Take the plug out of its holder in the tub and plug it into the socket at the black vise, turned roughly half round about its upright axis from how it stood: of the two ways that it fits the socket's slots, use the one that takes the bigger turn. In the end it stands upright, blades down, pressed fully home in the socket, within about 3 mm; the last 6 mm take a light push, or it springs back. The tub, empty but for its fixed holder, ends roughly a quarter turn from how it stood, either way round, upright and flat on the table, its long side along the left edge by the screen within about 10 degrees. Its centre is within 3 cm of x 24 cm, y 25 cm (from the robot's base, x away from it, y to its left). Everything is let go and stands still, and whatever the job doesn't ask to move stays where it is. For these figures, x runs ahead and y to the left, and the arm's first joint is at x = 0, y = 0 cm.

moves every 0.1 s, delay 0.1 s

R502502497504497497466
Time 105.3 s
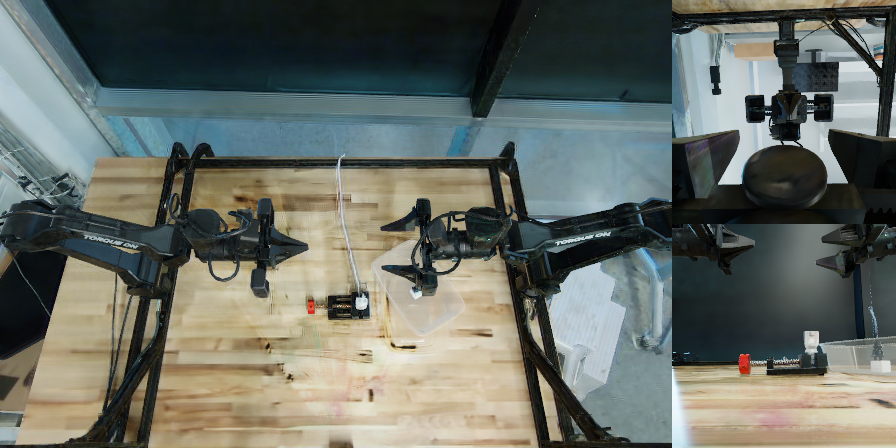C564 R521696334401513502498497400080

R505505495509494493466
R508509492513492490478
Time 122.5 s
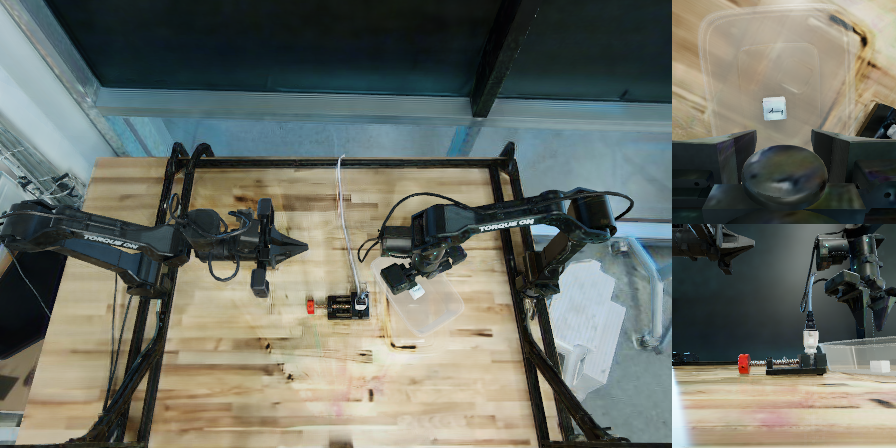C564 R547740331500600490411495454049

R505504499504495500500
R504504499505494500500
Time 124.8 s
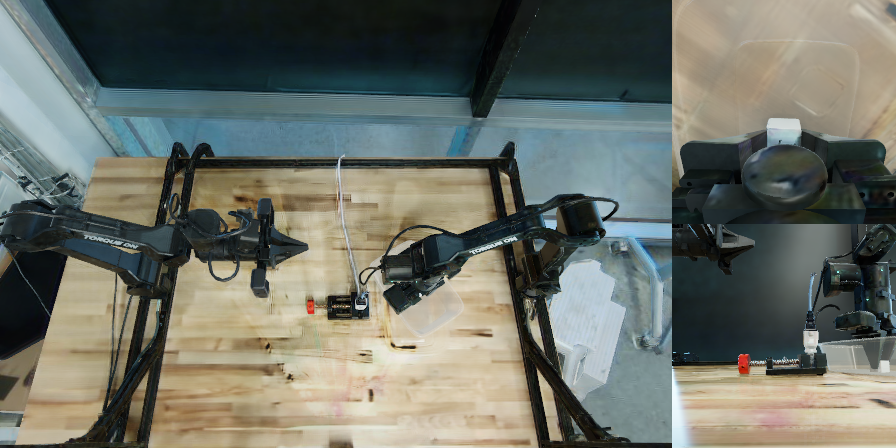C564 R549760330499600500417499445029

R500500500500500500472
R501496501
R500491500
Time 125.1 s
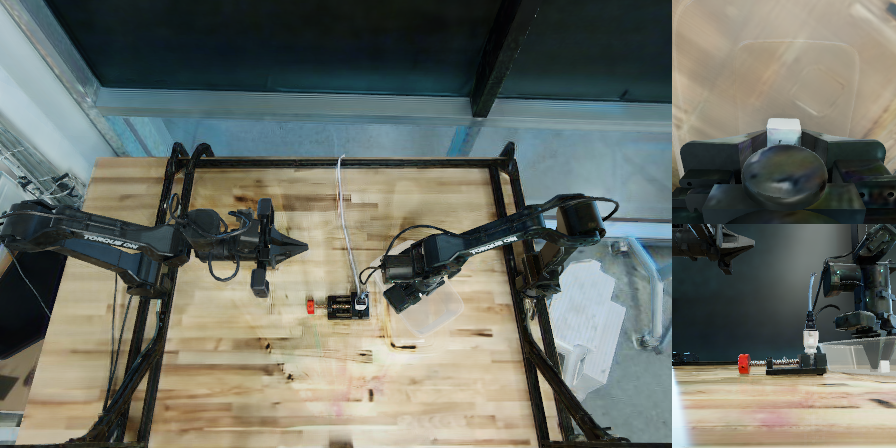C564 R549760330499600500416499445029

R502485500
R503482500
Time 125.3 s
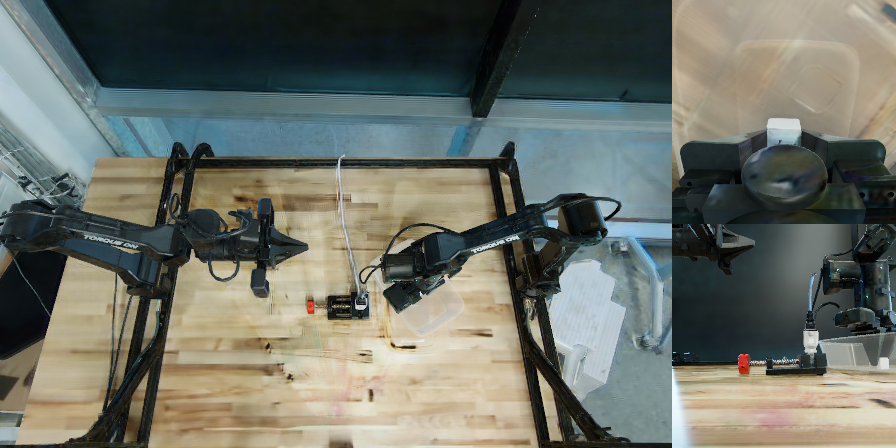C564 R549758330499600500416499445029

R502488500
R501496500
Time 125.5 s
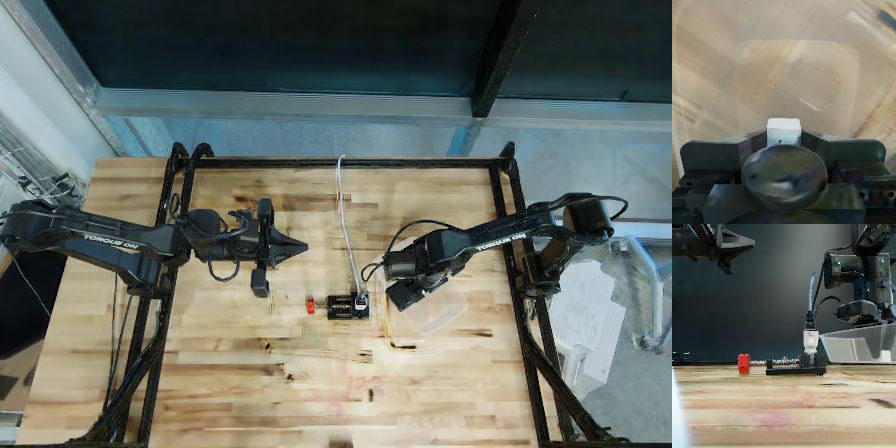C564 R550754330500600500416500445029

hold
hold
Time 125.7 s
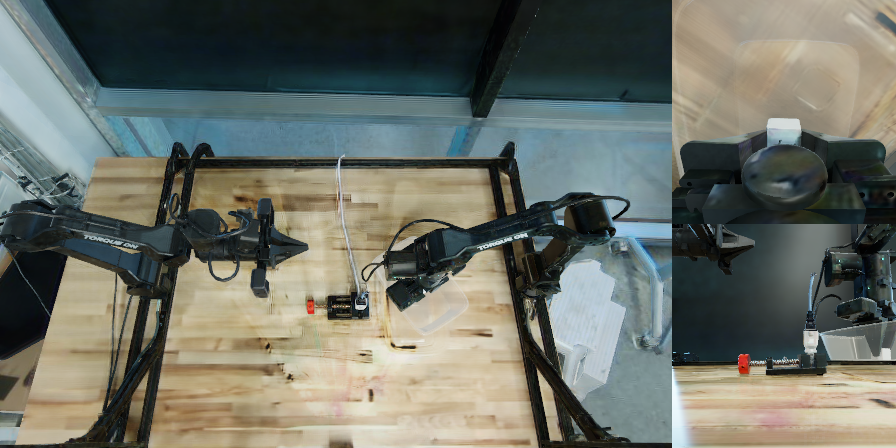C564 R550754330500600500416500445029

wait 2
R507499490500494500490
R513498481500488500490
R516498472500486500490
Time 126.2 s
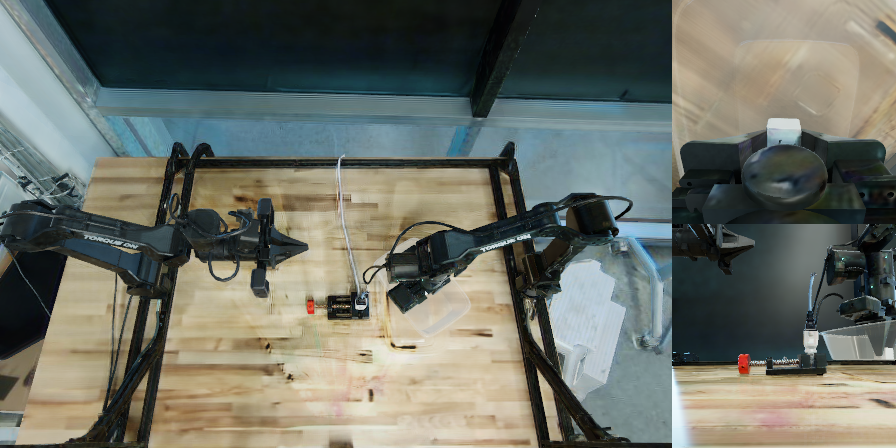C564 R552754328499600500419500441029

R515497468500486500490
R514497467500487499490
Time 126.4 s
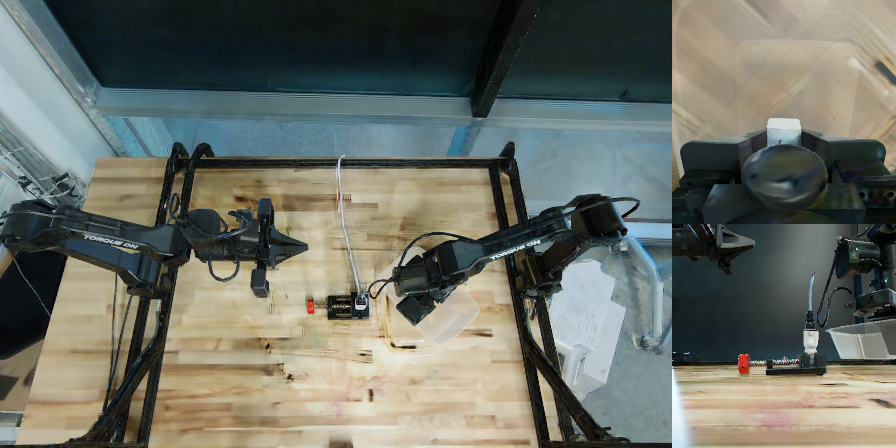C564 R555753322499600500426499433029

R510498466500487500490
R508499466500487500490
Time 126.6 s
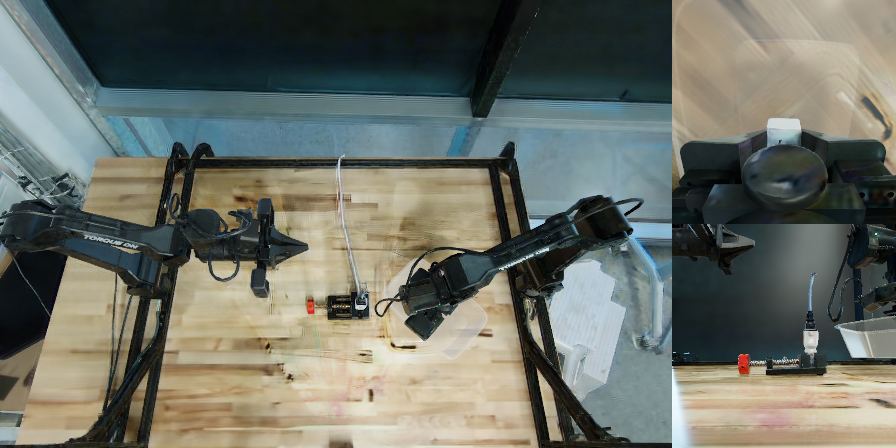C564 R558753315500600500433500426029

R507498466500487500490
R505498465500486500490
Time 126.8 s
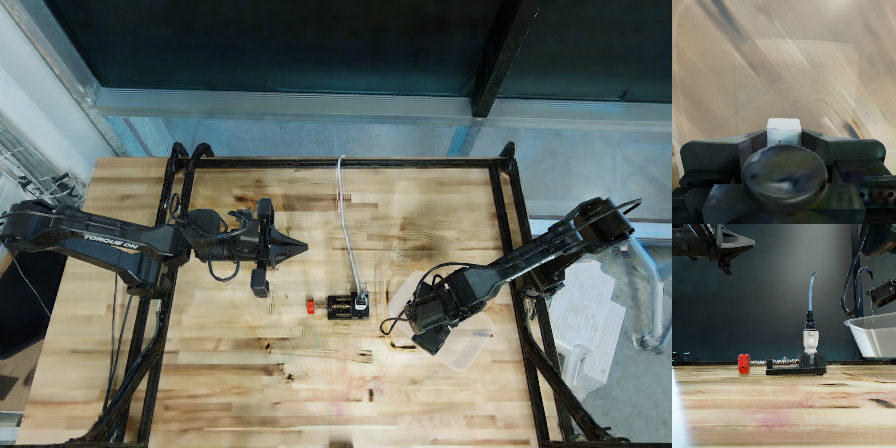C564 R559752308499600500440500420029

R504499464500486500490
R503500467500487500490
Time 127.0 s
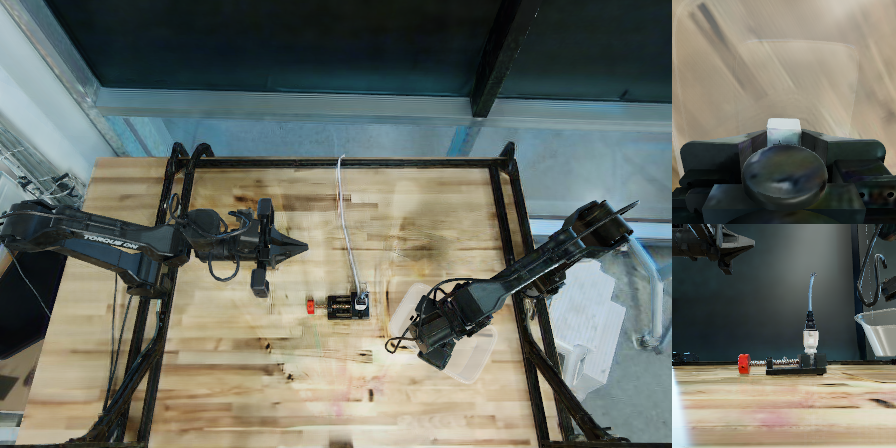C564 R560752302499600500448500415029

R503501467500486499490
R501502466500484499490
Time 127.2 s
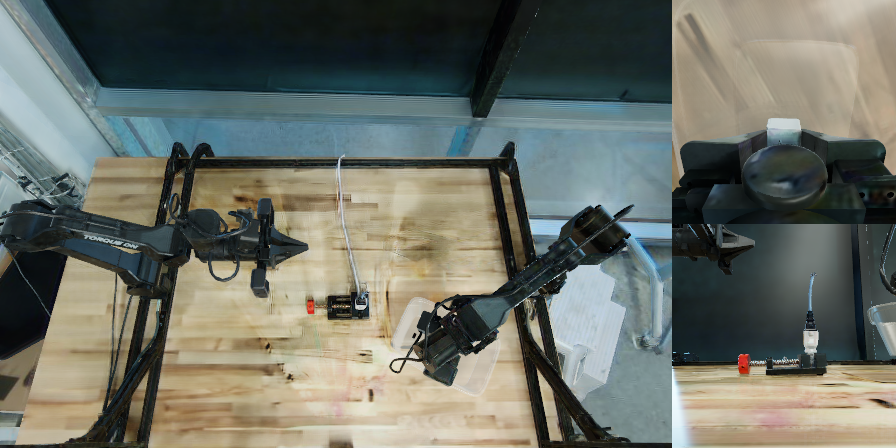C564 R561752295499600500456500410029

R500501474500487500490
R500503475500487500490
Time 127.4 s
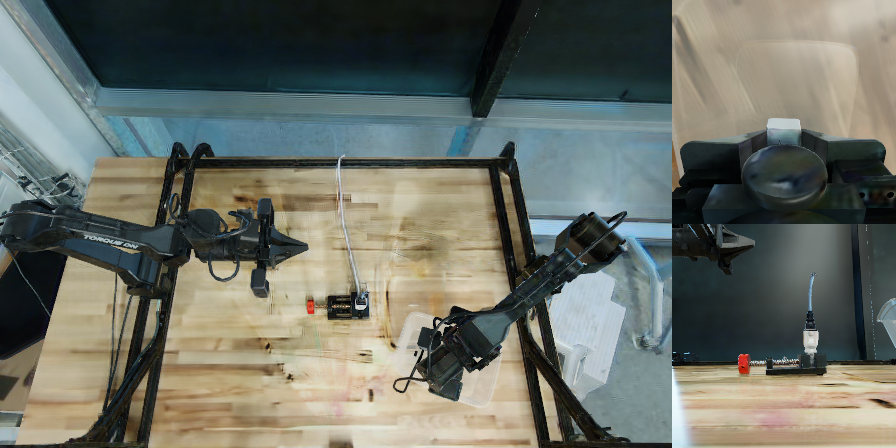C564 R561753289500600500466500406029

R499504474501485500490
R499503479500488500490
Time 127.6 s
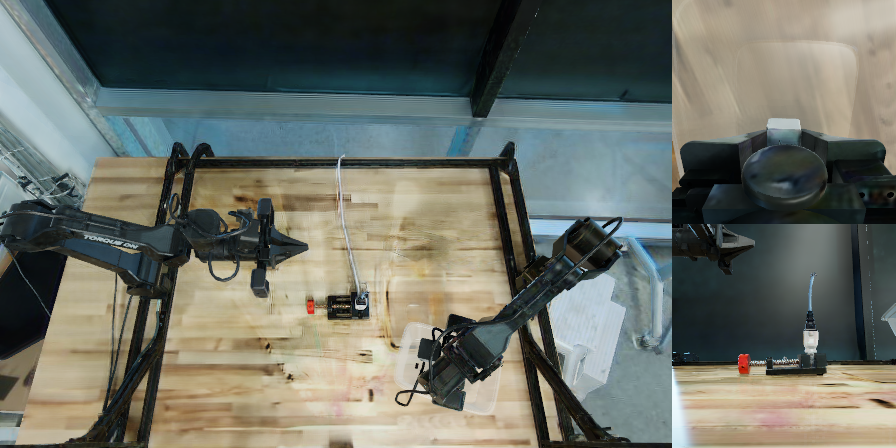C564 R561753284500600500474500403029

R499504485500488500490
R498506486500488500490
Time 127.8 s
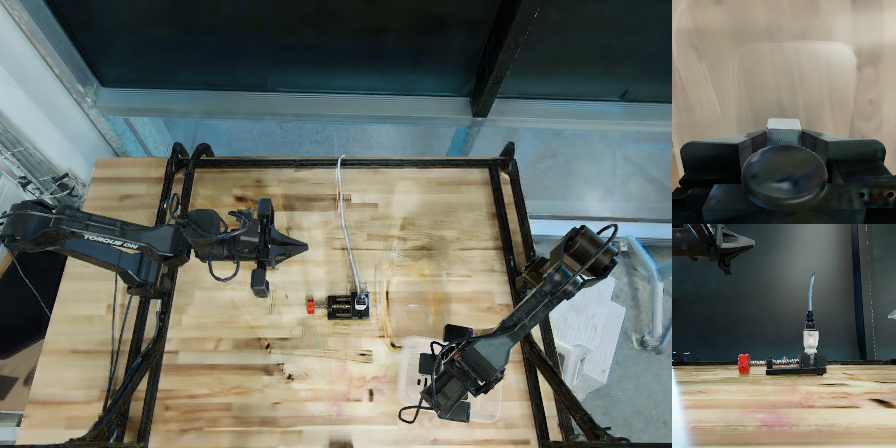C564 R561754280500600500483500401029

R498506485500487500490
R499503492500493500490
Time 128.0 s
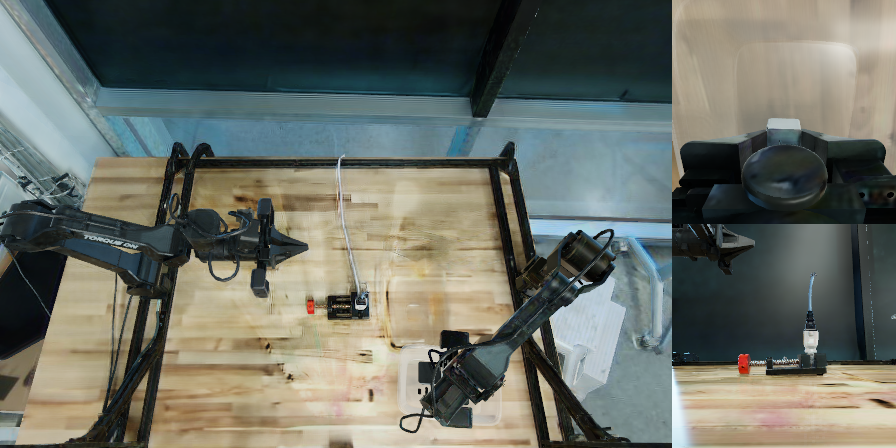C564 R560755277500600500492500400029

R499504495500494500490
R499506495500494500490
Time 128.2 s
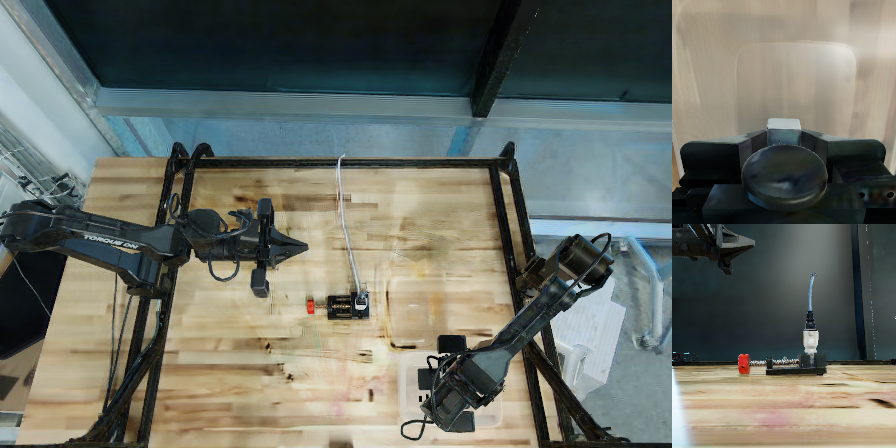C564 R560756275500600500497500400029

R498506495500494500490
R498504495500495500490
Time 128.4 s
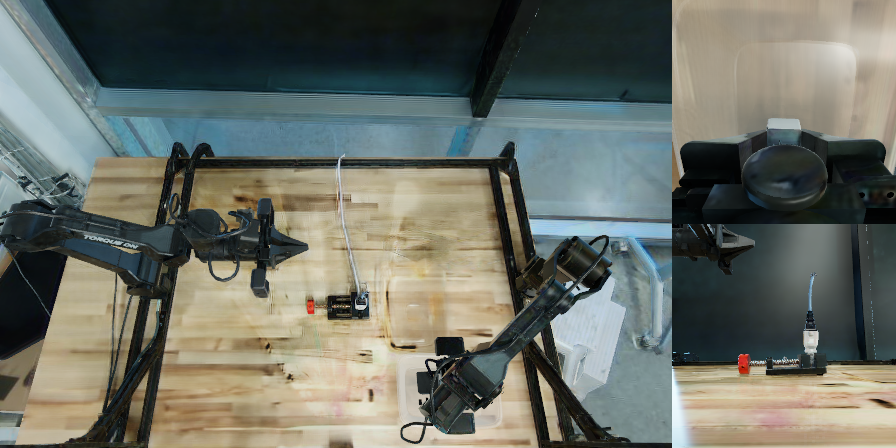C564 R560757274500600500502500400029

R499503497500496500490
R500504498
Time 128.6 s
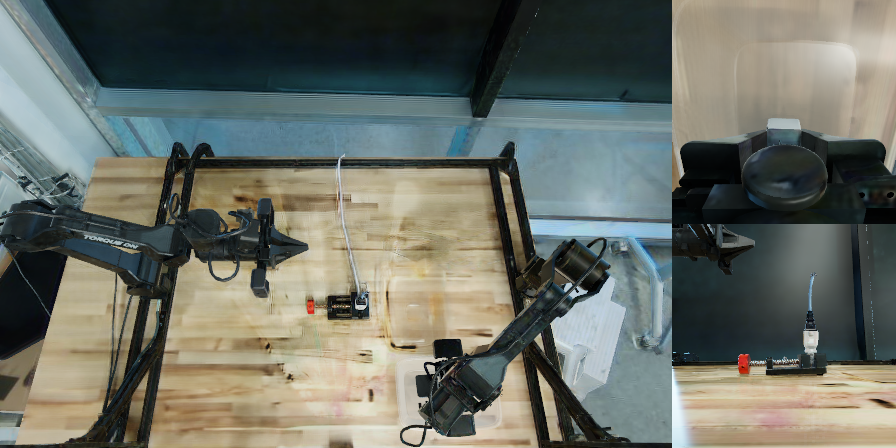C564 R560758274500600500504500400029

R500505499
R500506499
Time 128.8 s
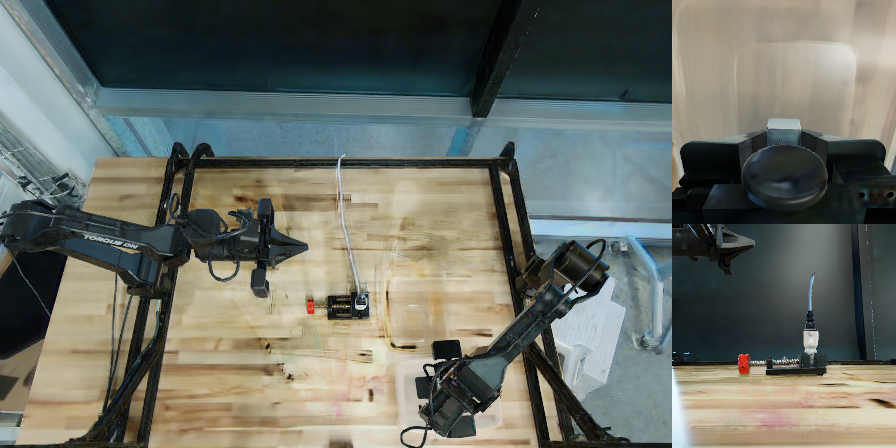C564 R560759273500600500506500400029

R500504500
hold
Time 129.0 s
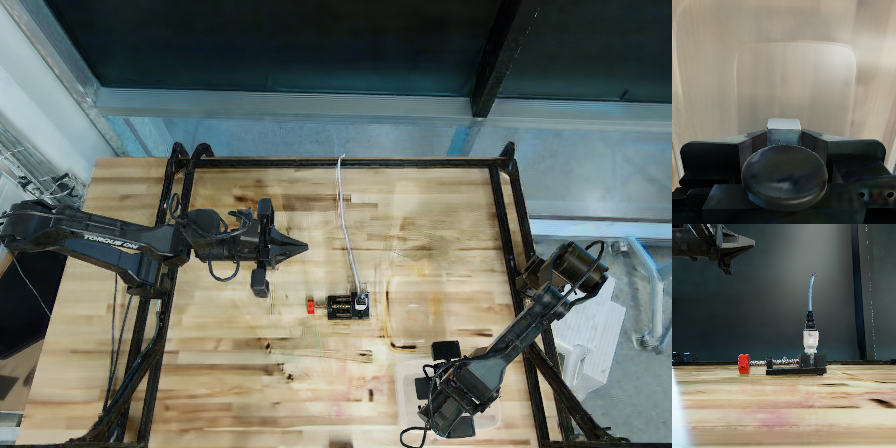C564 R559760273500600500506500400029

hold
hold
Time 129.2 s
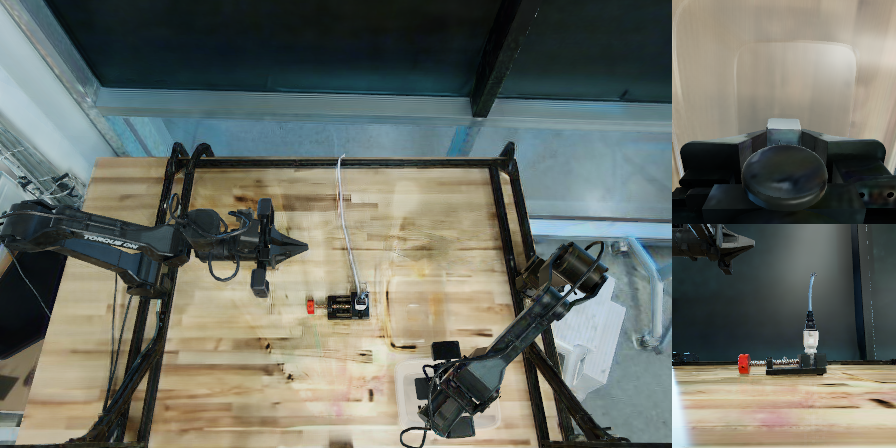C564 R560760273500600500506500400029

hold
R501500500500500500522
R501500500500500500522
R500500500500500500519
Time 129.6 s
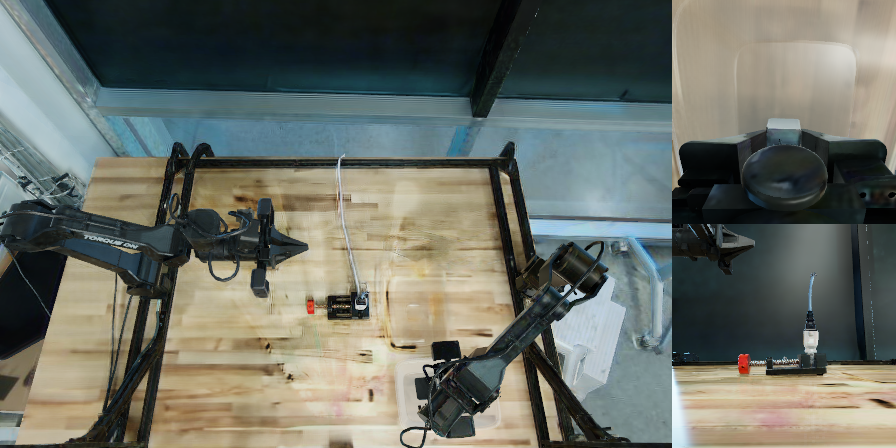C564 R560760273500600500506500400038

hold
hold
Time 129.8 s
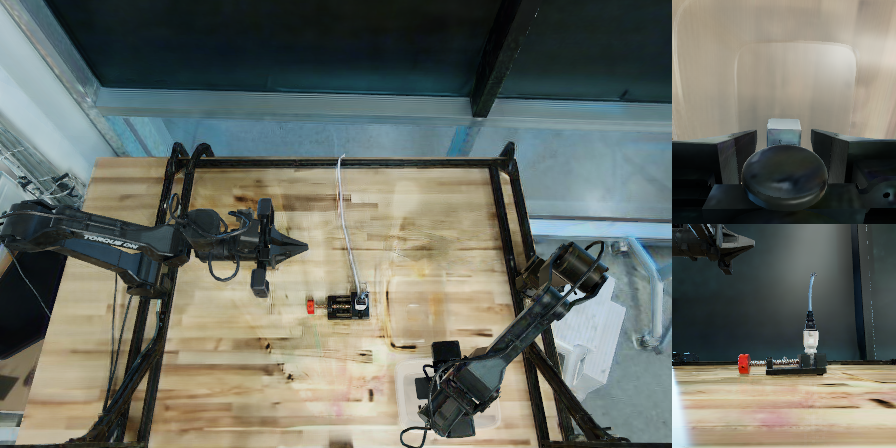C564 R560760273500600500506500400049

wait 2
R500490500
R500480500
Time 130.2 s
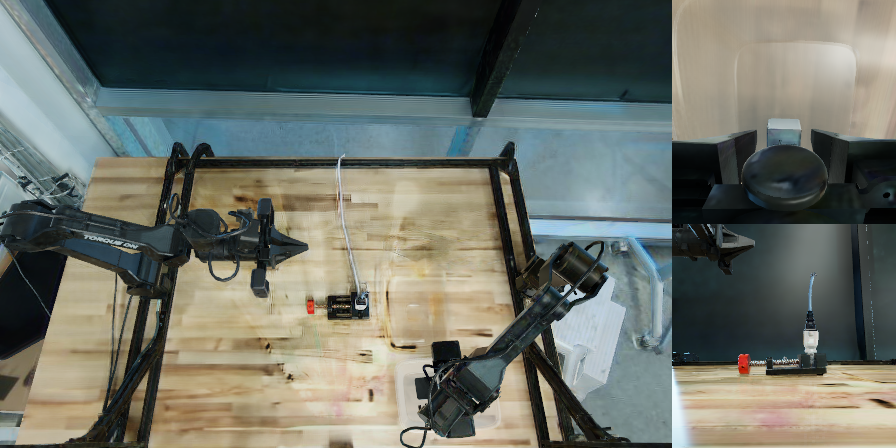C564 R559760273500600500506500400049

R499465501
R500455504
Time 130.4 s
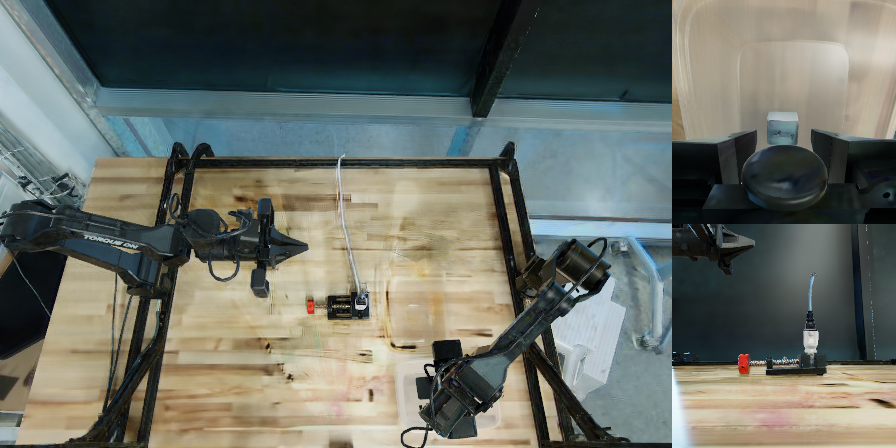C564 R559753273500600500506500400049

R500452512
R500452520
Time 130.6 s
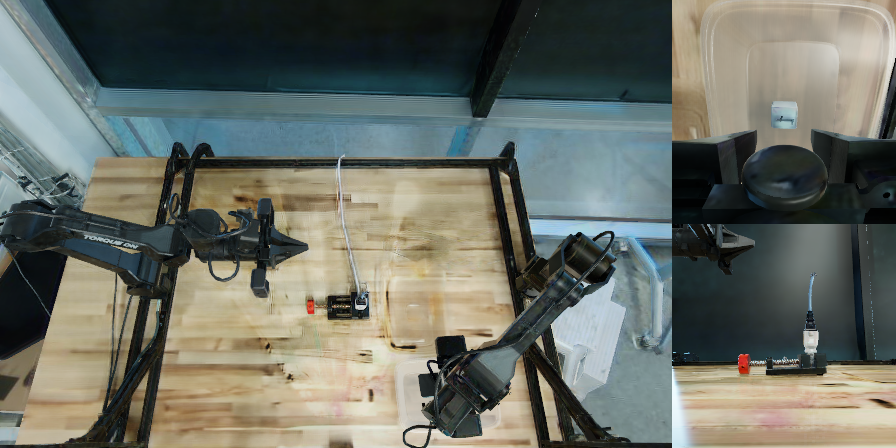C564 R559745274500600500506500400049

R500460524
R501468524
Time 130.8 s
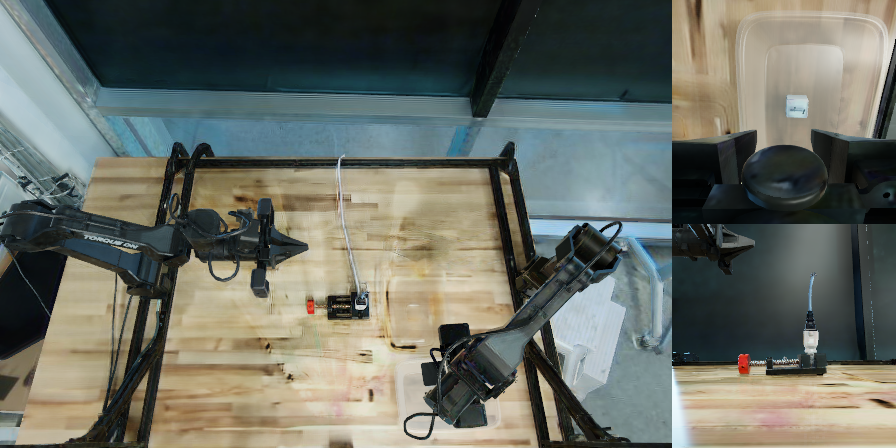C564 R559736279500600500506500400049

R501484514
R500495504
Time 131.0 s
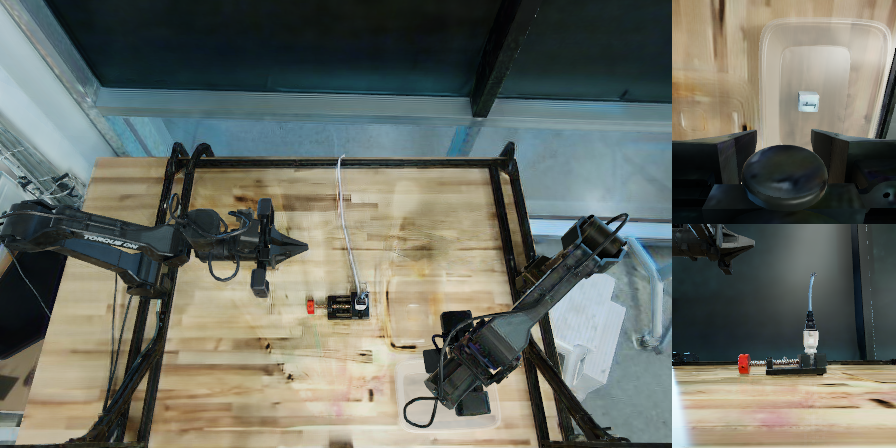C564 R559731283500600500506500400049

hold
hold
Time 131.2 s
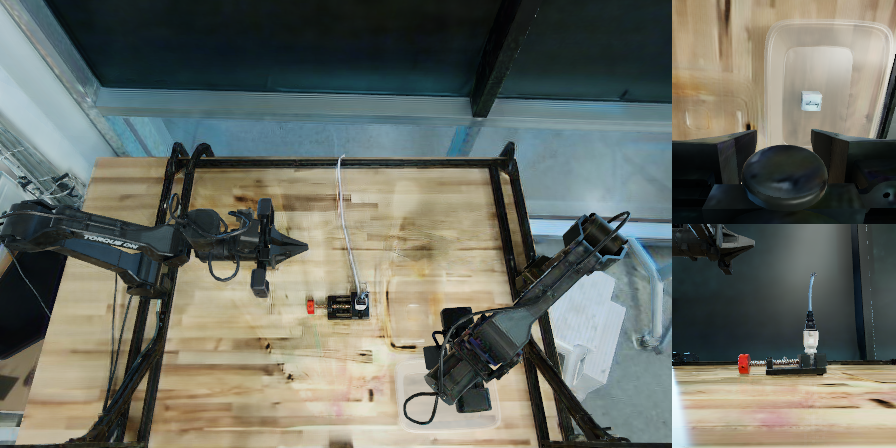C564 R559730283500600500506500400049

hold
hold
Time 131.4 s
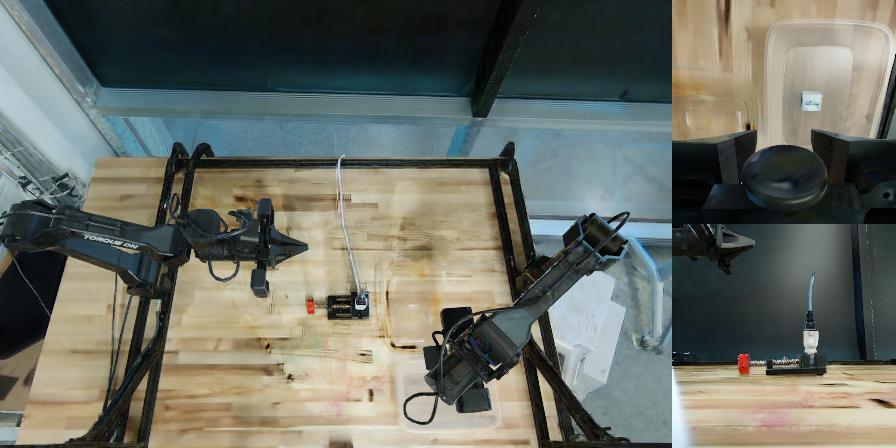C564 R559730283500600500506500400049

hold
hold
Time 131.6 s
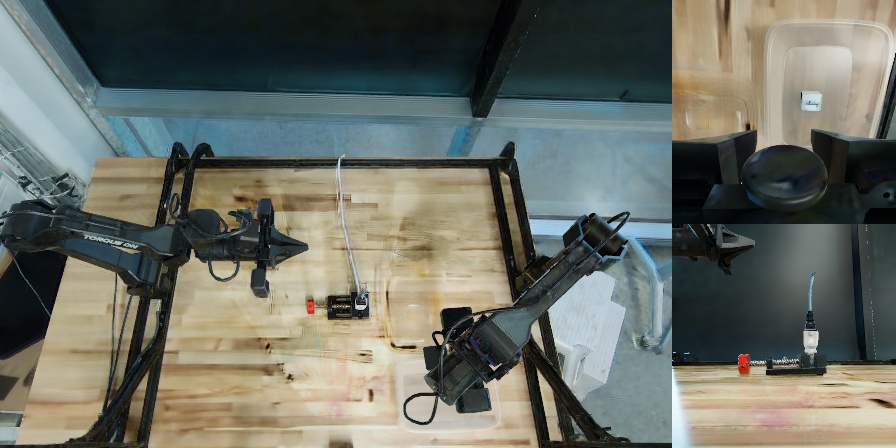C564 R559730283500600500506500400049

hold
hold
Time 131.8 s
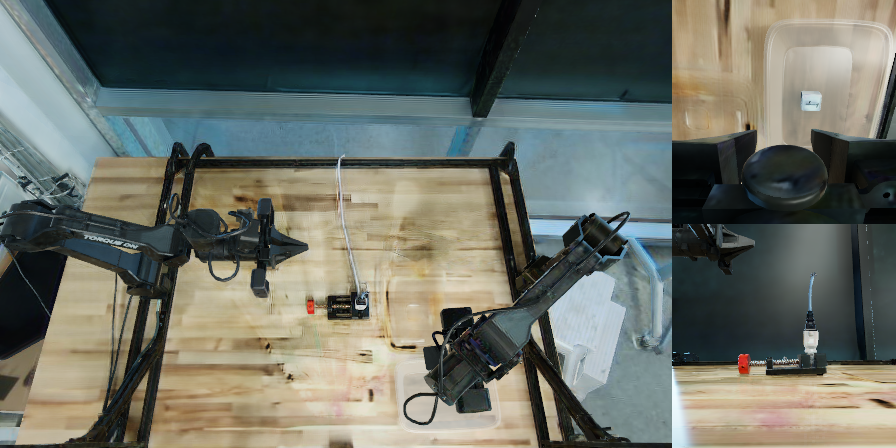C564 R559730283500600500506500400049

hold
hold
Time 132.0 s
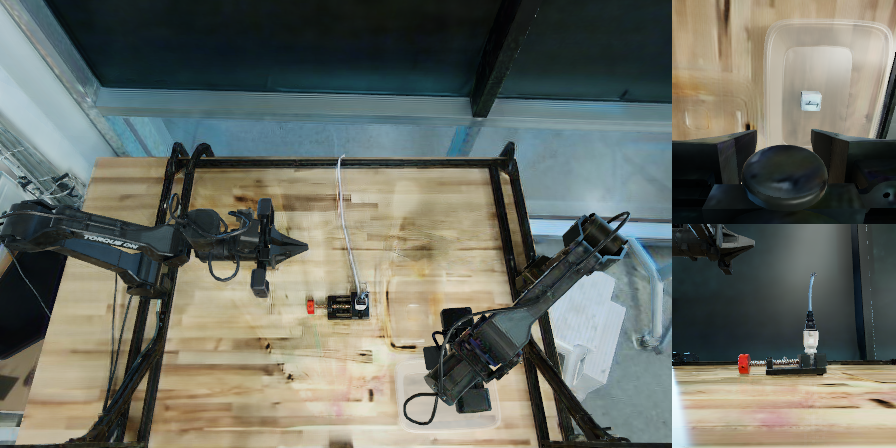C564 R559730283500600500506500400049

hold
hold
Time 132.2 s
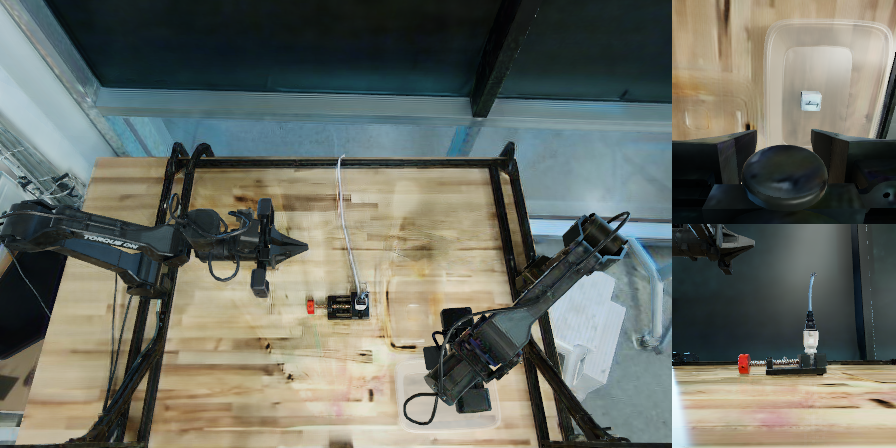C564 R559730283500600500506500400049

done
